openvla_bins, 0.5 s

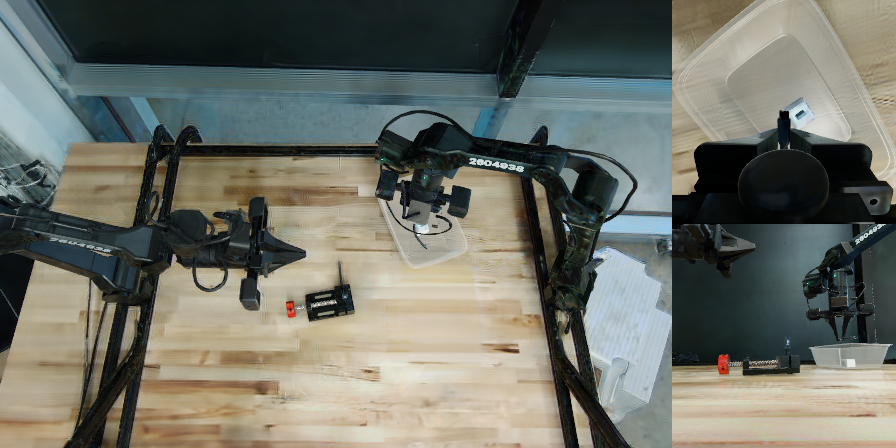R 178 -34 1048, 2 42 91, 96 24 -13, 10. Camera 1029, -1 -42 -91

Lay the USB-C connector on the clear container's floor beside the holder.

125 118 133 128 127 125 8
